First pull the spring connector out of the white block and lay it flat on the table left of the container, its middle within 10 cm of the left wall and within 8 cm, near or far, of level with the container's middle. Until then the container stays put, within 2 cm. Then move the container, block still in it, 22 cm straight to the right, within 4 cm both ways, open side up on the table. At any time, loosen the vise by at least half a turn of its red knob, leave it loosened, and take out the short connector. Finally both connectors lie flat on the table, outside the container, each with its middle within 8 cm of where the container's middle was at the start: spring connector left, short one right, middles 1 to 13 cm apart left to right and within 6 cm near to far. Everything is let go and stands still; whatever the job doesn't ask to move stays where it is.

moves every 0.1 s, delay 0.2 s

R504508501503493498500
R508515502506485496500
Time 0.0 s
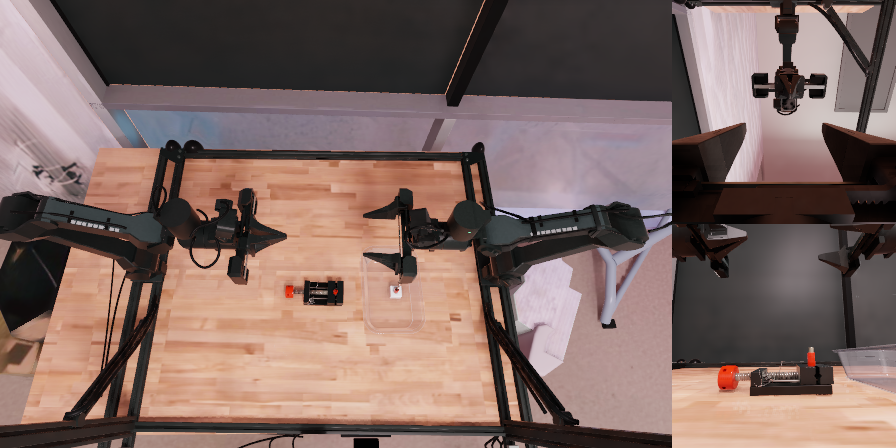C566 R518689328400508501499500400080

R511521501507480494495
R511522501507480494495
R511521501507481494494
R511521501508481494500
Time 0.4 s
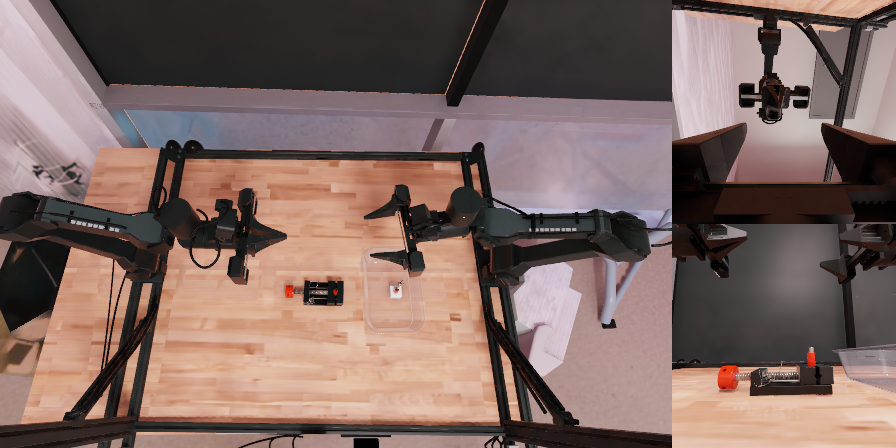C566 R522696329403515480522508403076

R511520501508480494495
R512520501507480495500
R512520501507480495495
R512520502507481495500
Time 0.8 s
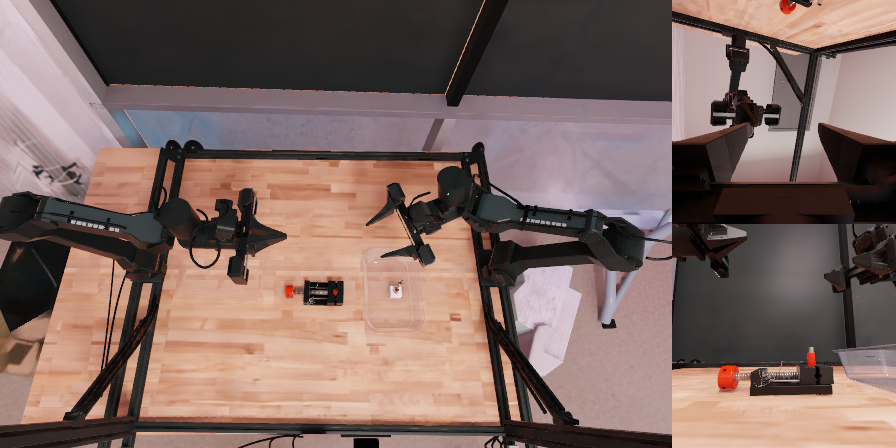C566 R526704330413526457547514413070

R512520501506481495500
R512519502506481495500
R511519503507481495495
R511519503507481495495
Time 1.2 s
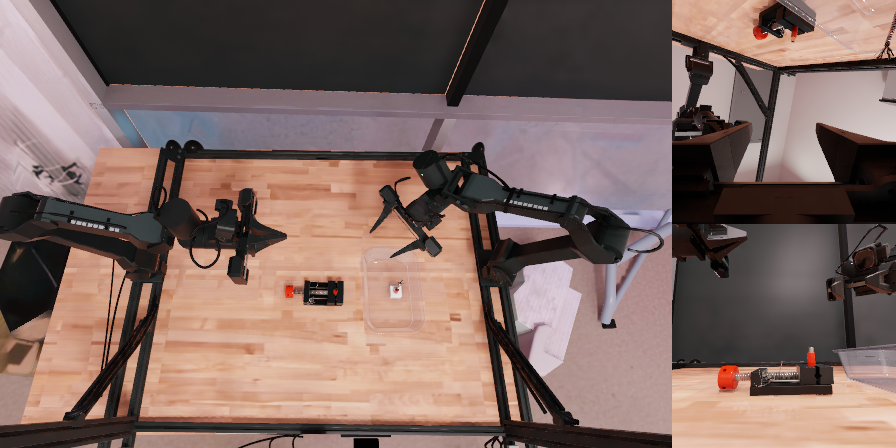C566 R531713331430537439570517430067

R511519502506482494494
R511519501507482495500
R510520499507482494495
R509519499507481494500
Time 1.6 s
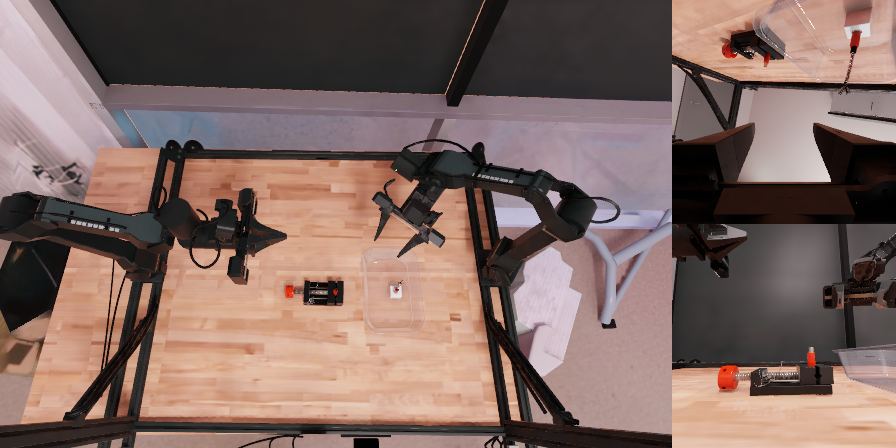C566 R536721331451548427587517453060

R509519497507481494495
R509519495507481495500
R509519493507481494500
R509518493507481494500
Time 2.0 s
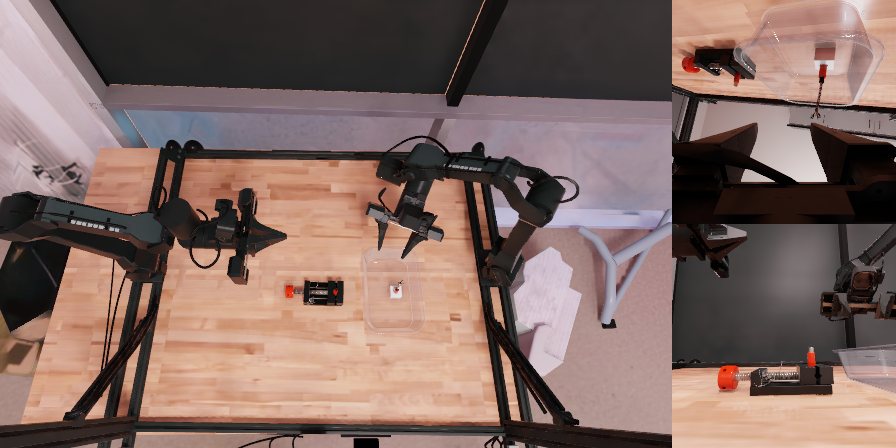C566 R540729330475559423597513479054

R507515492507483495495
R506513492506485496495
R504511493505488497500
R502506496502494498500
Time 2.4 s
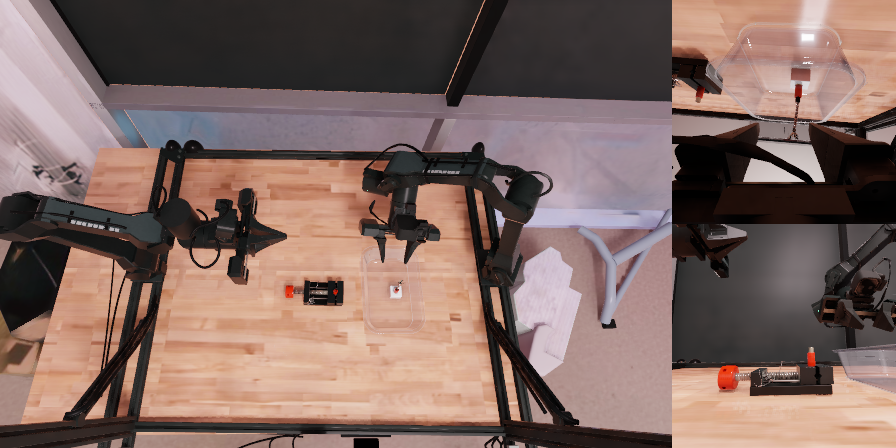C566 R543735327498567425600506504050

R501505497502495498500
R501505496502495498500
R502505495502494498500
R502504496502495498500
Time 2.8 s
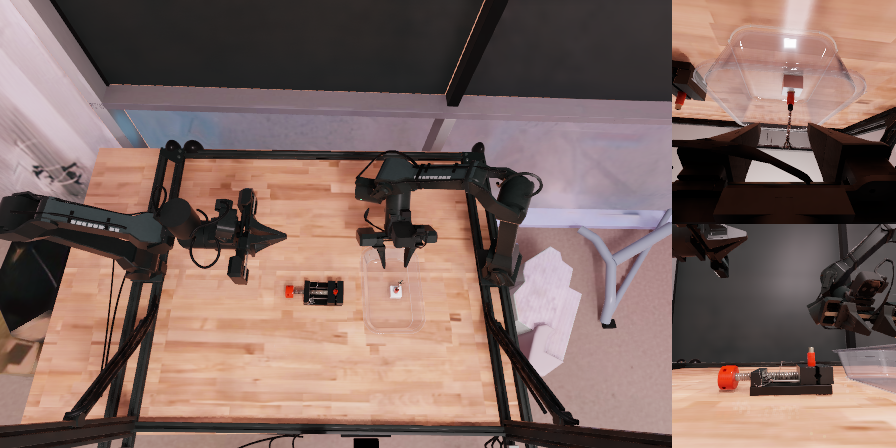C566 R544738325507569428599503513050

R502504496502495498500
R502504496502495499500
R501504497501496499500
R500502498
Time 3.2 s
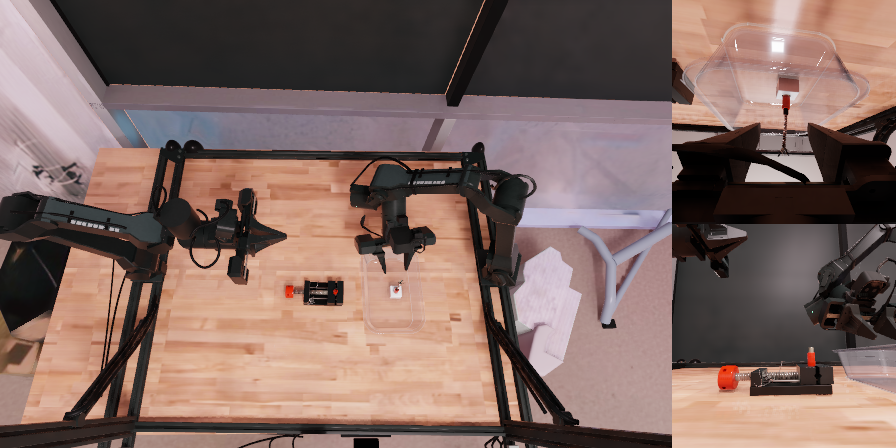C566 R544739324514571431598501520050

hold
hold
hold
R502508491499500500492
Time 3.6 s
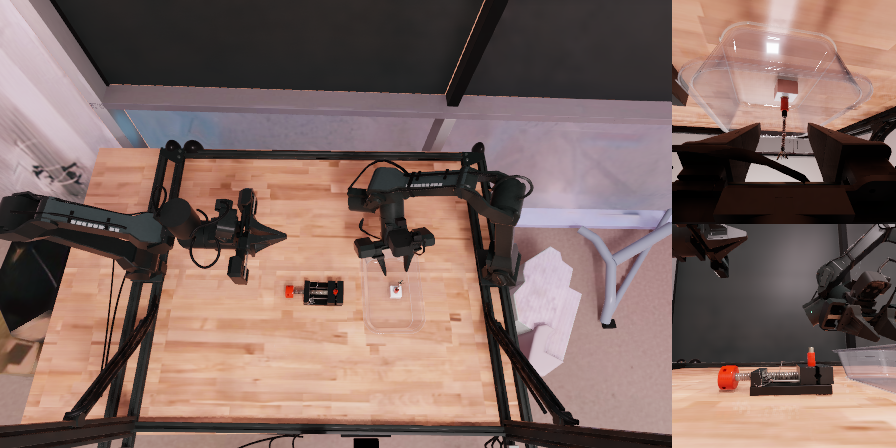C566 R544740324515571431598500522050

R503515482499500500492
R505519477499499499491
R505518478499499499495
R504514483499500500494
R503512488
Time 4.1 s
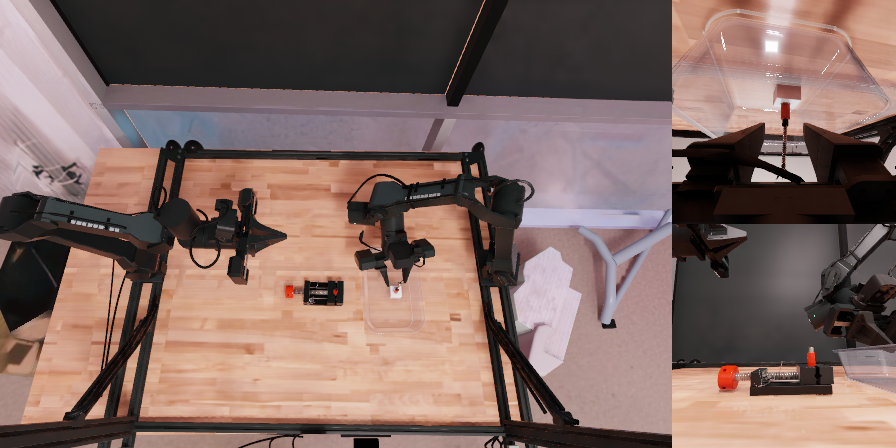C566 R546747316517570431597500523038

R501506495500500500464
R501502498500500499466
R500499500500500500479
R500500500500500500491
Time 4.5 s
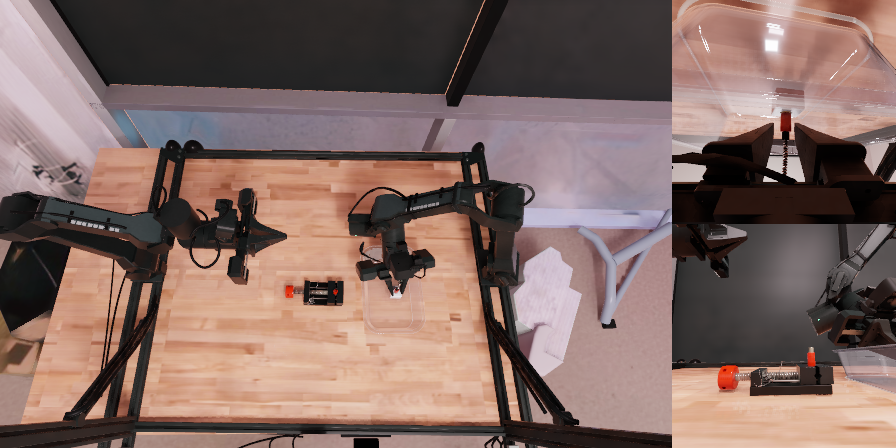C566 R547749313516570430597500523010

R500501500499500500491
R500501500499500500491
R500494500
R500488500
R500480500
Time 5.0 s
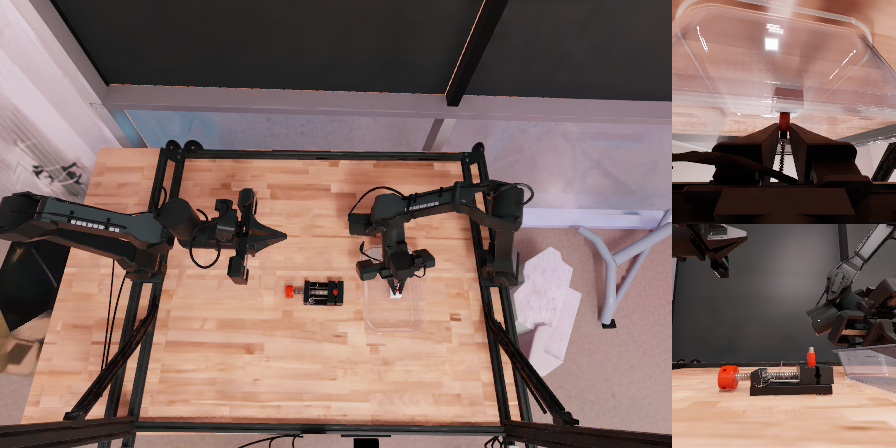C566 R547749313516570430597500523010

R499475500
R500473500
R500473500
R500483499
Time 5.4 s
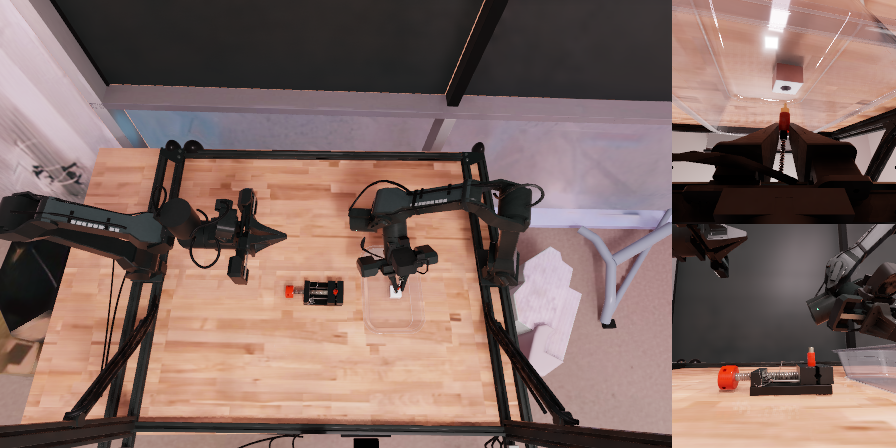C566 R546740313516570430597500523010

R500495499
hold
hold
hold
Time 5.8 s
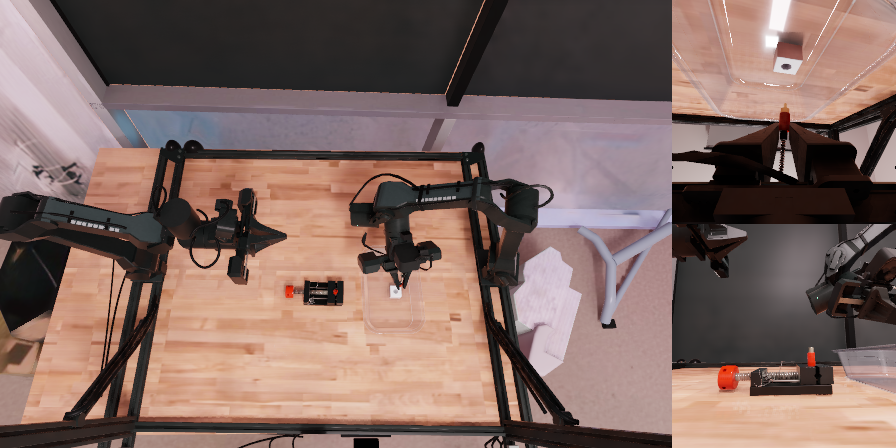C566 R546736313516570430597501523010

R499497492507499502491
R498495483514497505491
R497496478517496507491
R498500478518496507491
R497501478518496507491
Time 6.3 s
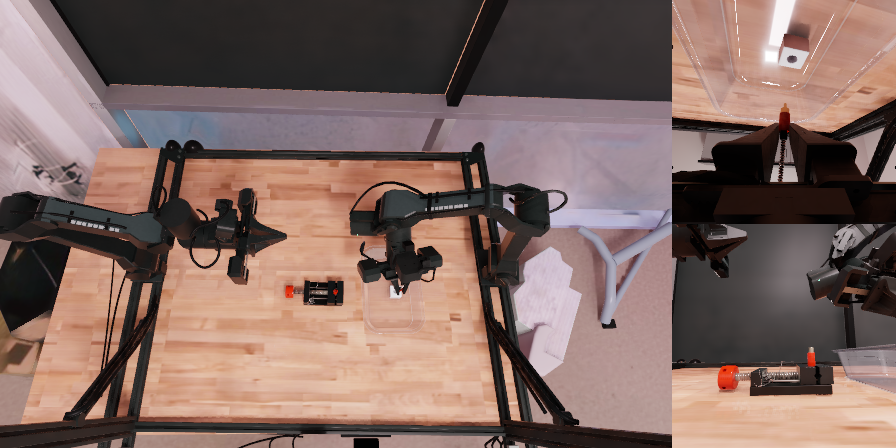C566 R546734308515578439597502526010

R496501477518497507491
R496501477518497508491
R496501478518497508491
R496500478518497508491
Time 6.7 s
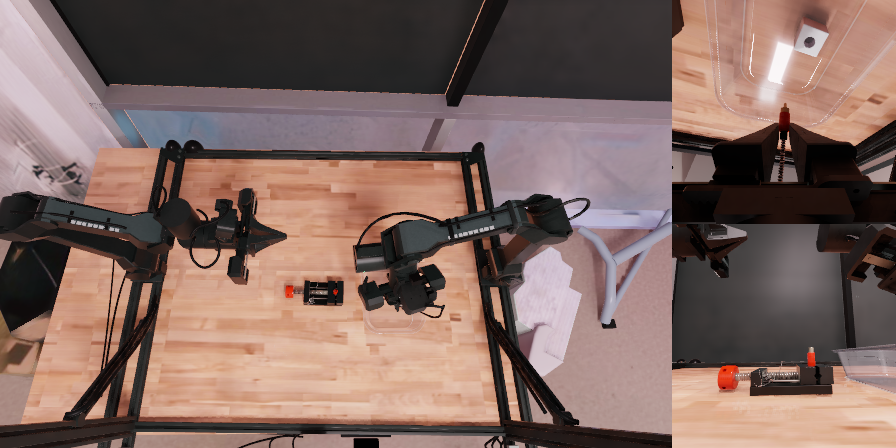C566 R544735298509593465595503532010

R496500478518497507491
R495500478518497507491
R496501479518496507491
R496503481518496508491
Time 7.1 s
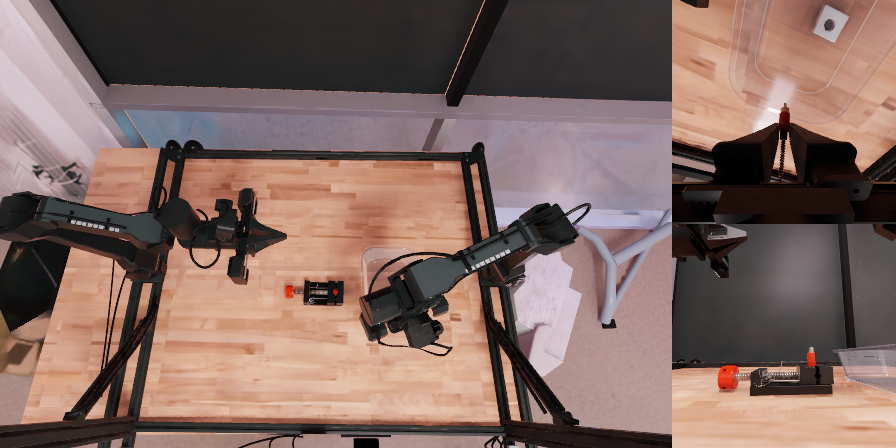C566 R542735289500599489592504538010

R496505483518497508491
R496508487518497508491
R497509490518497507491
R497514493518496507491
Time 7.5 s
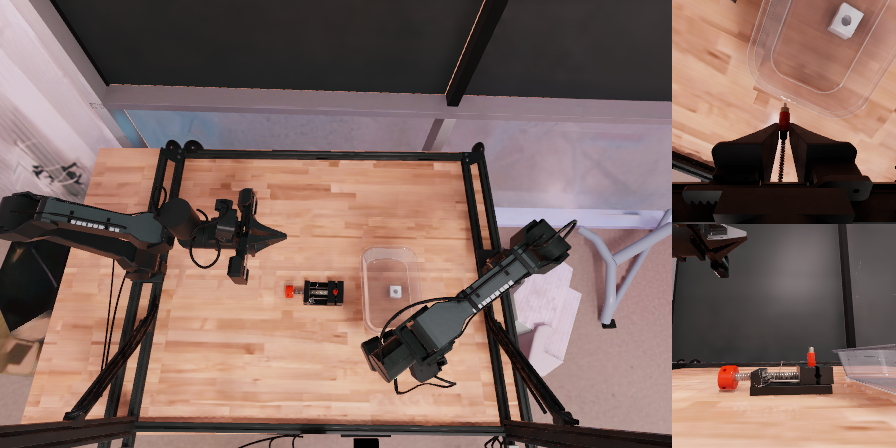C566 R541737282490598514590503543010

R497516497518497508491
R497521500518497508491
R497522502518496508491
R498514503511498504491
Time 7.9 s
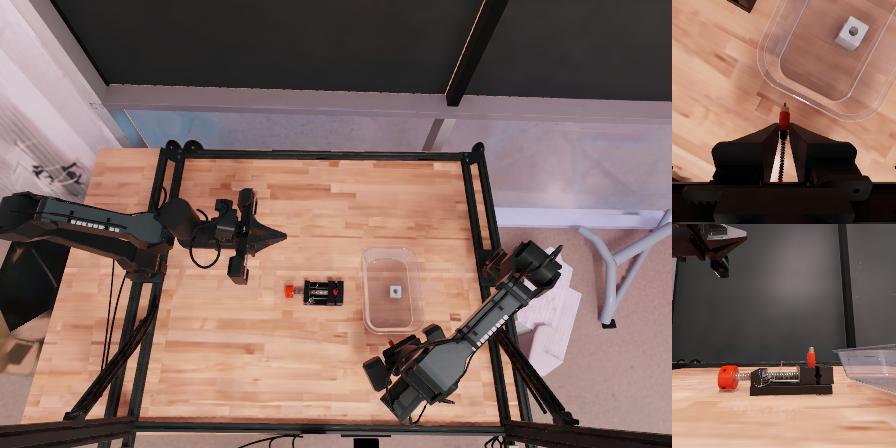C566 R540743281479590538588500548010

R499512502508499503491
R499513501508499504491
R499514501509498504491
R499509501505499502491
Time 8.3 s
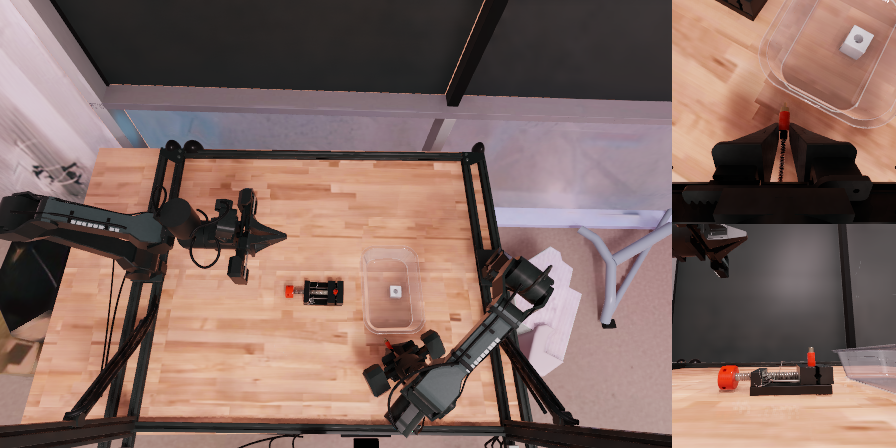C566 R539750282473582550586498551010

R499507501
R500507500
R500507500
R500506500
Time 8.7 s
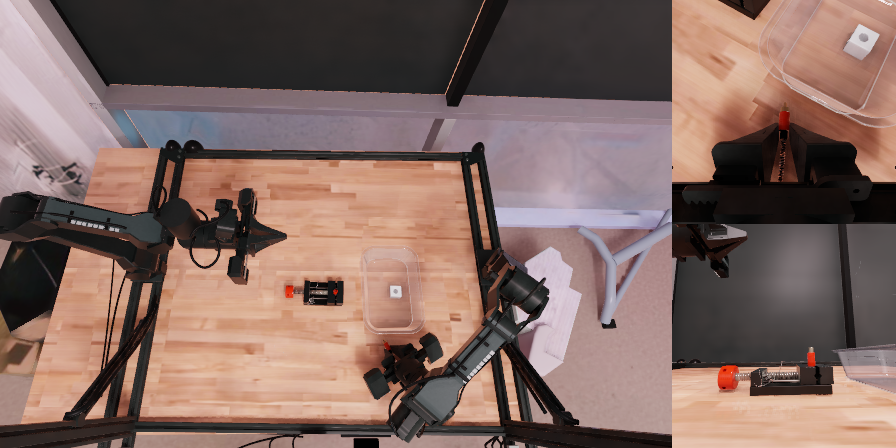C566 R539753282471580553586497551010

R500506500
R500507500
R500506500
R500503500
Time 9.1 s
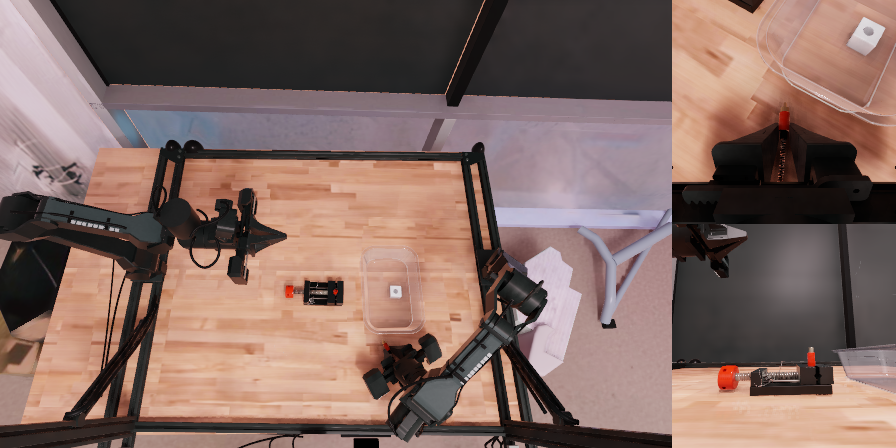C566 R539756282471580553586497551010

hold
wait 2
R500501501501500500514
R500501500500500500512
R500501500500500500509
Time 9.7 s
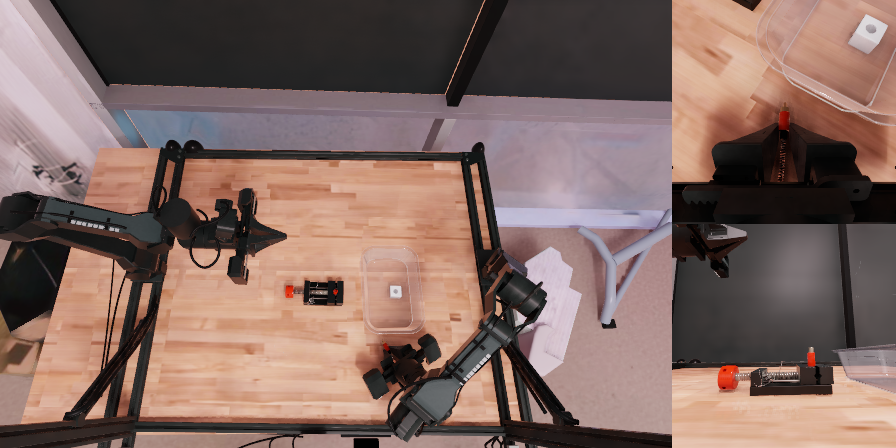C566 R539756282471579553586497552011

hold
hold
hold
R501490500499501499507
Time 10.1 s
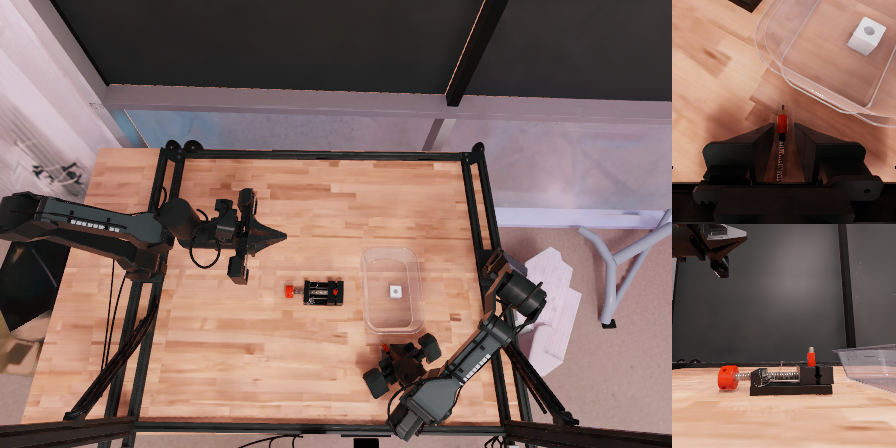C566 R539756282471579554586497552021

R501479501498503499507
R500474501493509498508
R500474502490515497500
R501476501488517496507
R502476501488517497505
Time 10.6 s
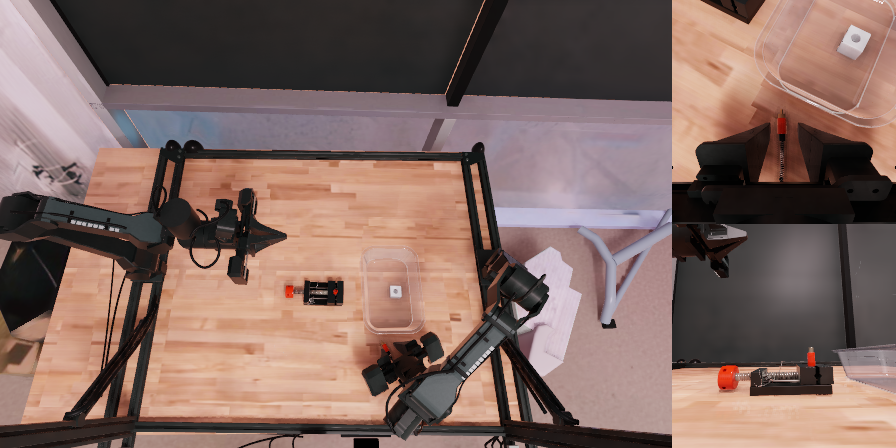C566 R539748282480585549591498541031

R502478504488516497507
R502480506489516496500
R502485508491518498500
R503488509493518501500
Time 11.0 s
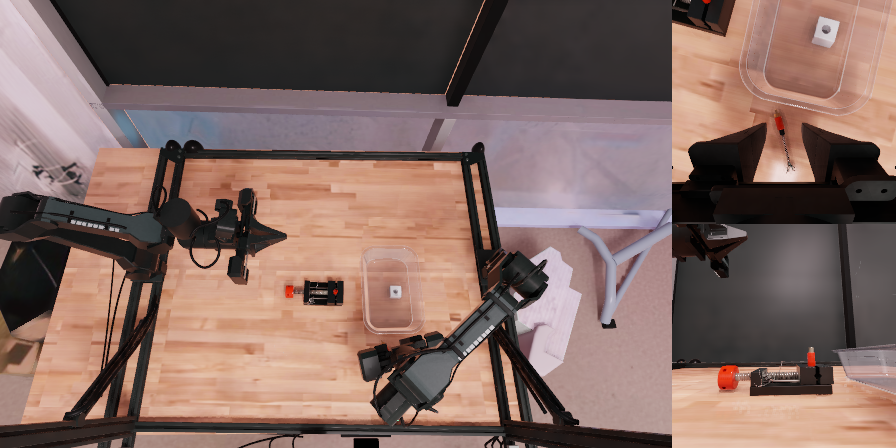C566 R540740284494592539598498520039

R503492511495519503500
R502494513496520503500
R502495515496520503500
R503497515496520503500
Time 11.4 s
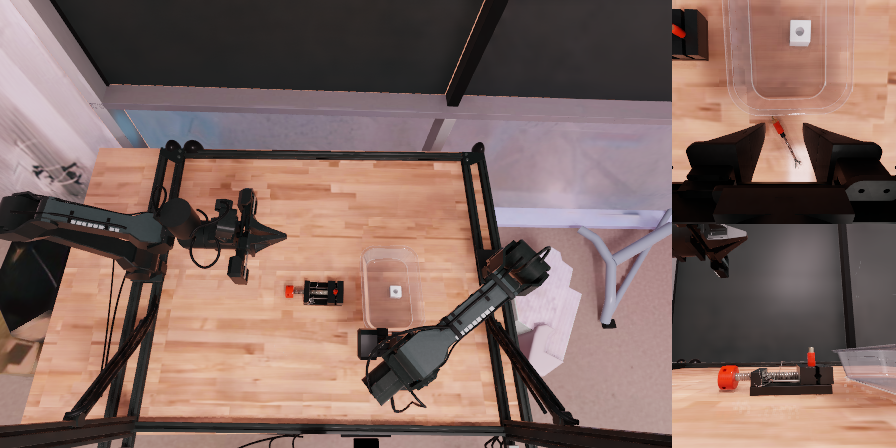C566 R541737288501595532600501493039

R503498516496520503500
R503499516496520503500
R502499516497520504500
R503499516497519503500
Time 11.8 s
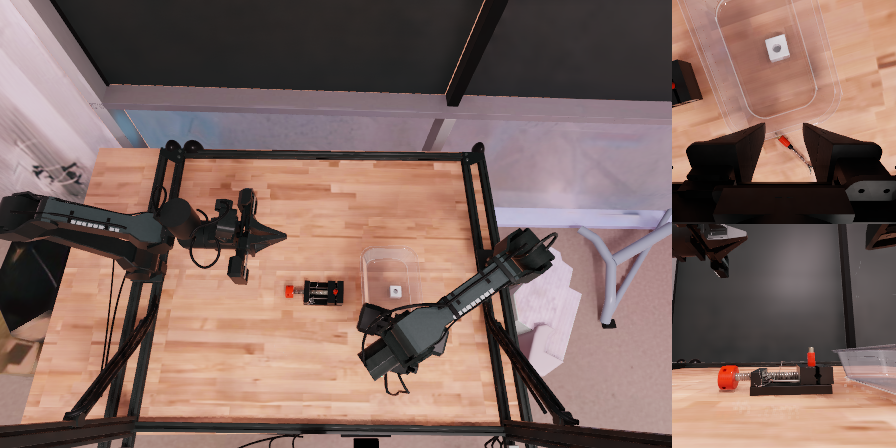C566 R543736295506596526594503466039

R503498517497519503505
R503498516496520504505
R503499516496520504500
R502499516496520503500
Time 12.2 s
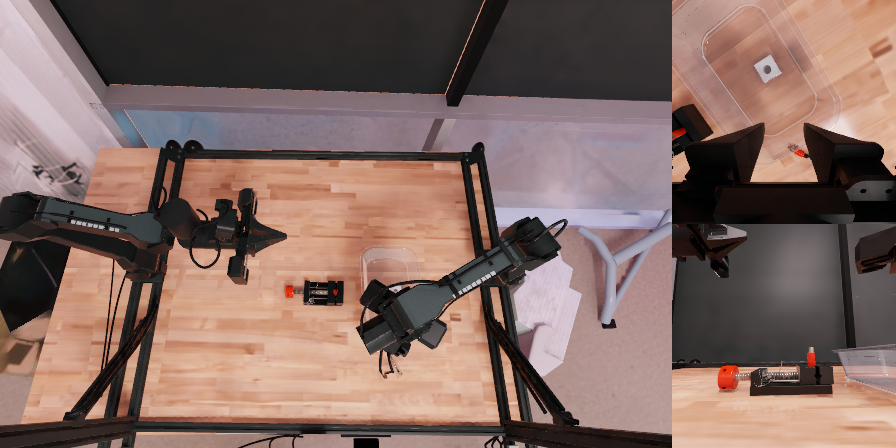C566 R545736301508598520581505441044

R502500516496520503500
R502500516496520503500
R502501514497520503500
R502501514497519503500
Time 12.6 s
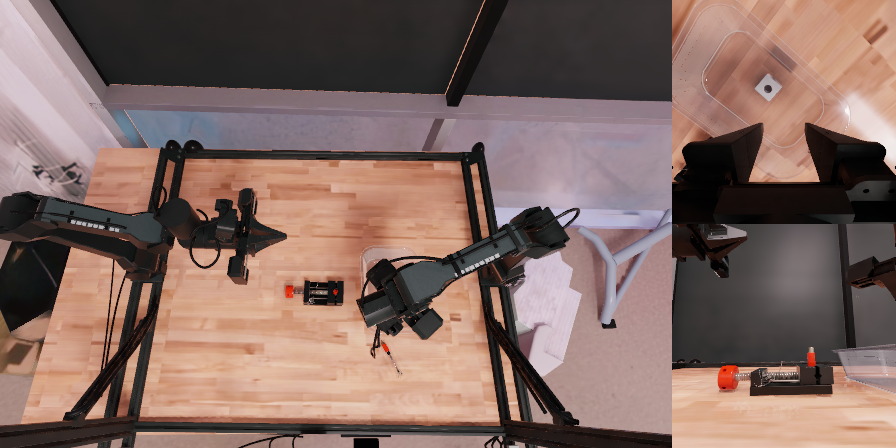C566 R546736308508599512561505421044

R502503512497519503500
R501505511496520503500
R501506509496519504500
R501507507497517503500
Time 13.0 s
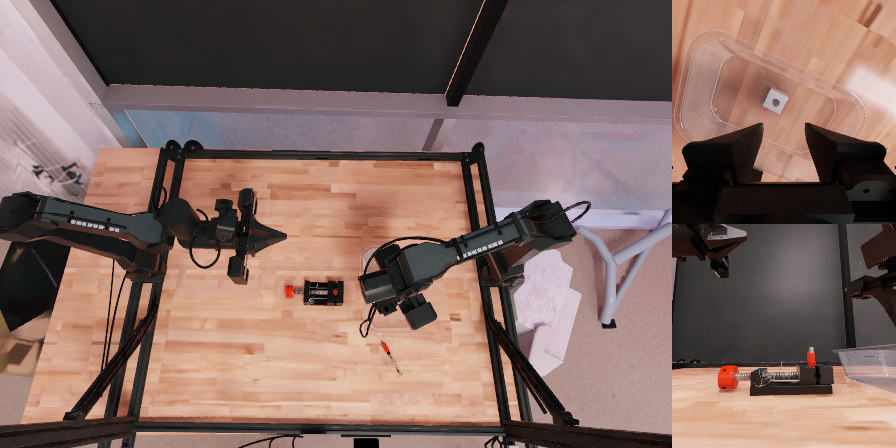C566 R547738313507600506537503407044

R500505504498512502500
R500504502499509501500
R500504501499507502500
R500505501499508502500
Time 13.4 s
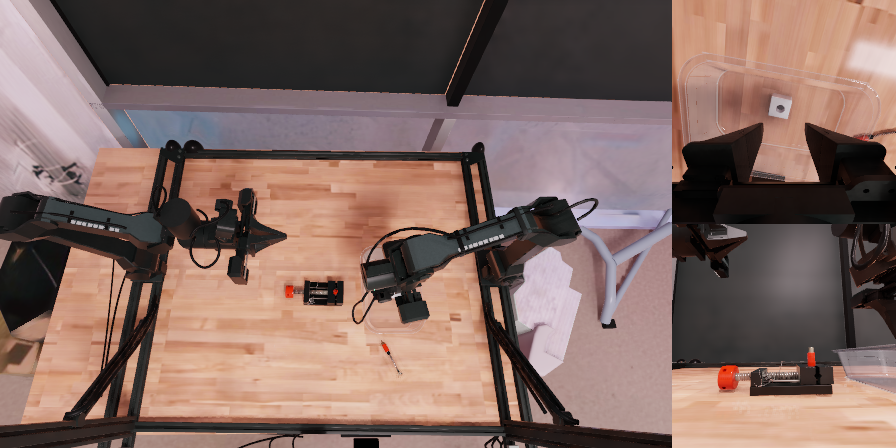C566 R547740315505600502519501402044

R500505500499508501500
R500505500498507501500
R500503501499505501500
hold
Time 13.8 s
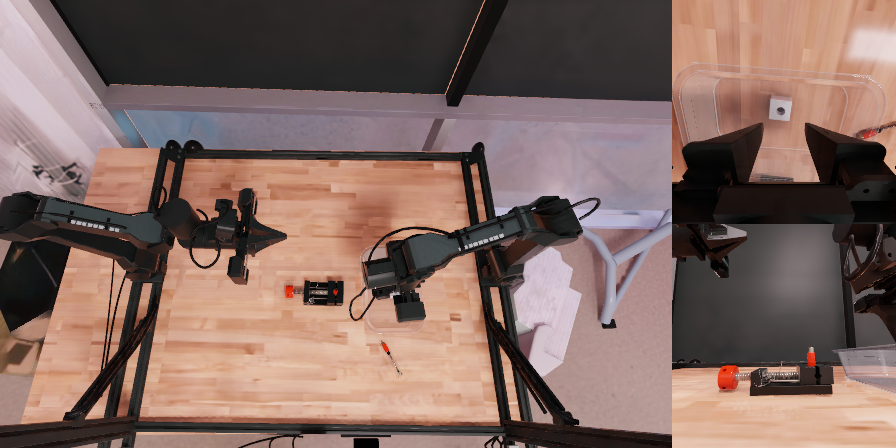C566 R547743315503600499508499400044

hold
hold
hold
hold
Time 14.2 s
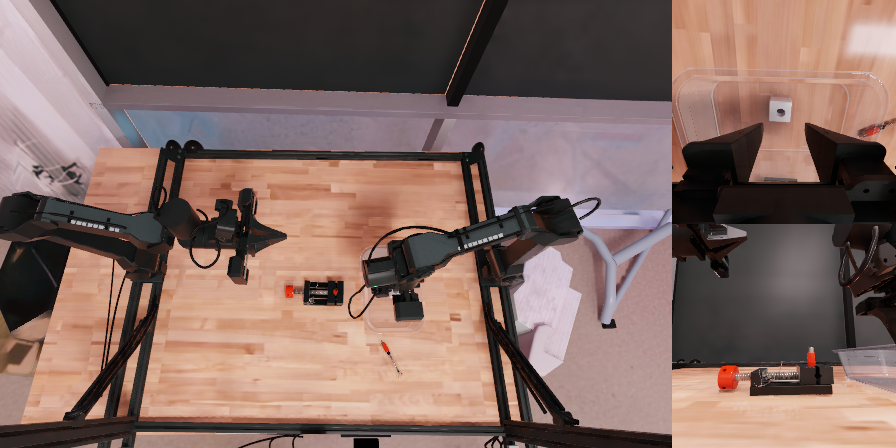C566 R547743315503600499506499400044

hold
R499510500
R499521501
R500517501501499501500
R500514501
R499515501
R499516501
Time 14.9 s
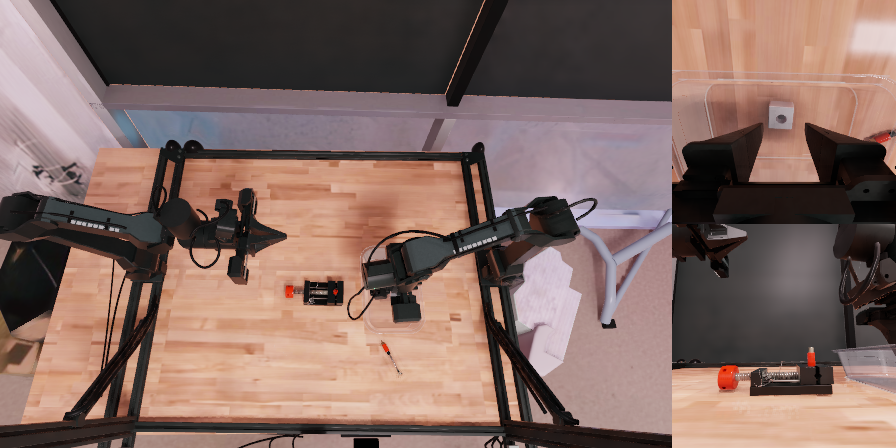C566 R547749315502600500507500400044

R499509501
R500507500
R501508500
R500508500
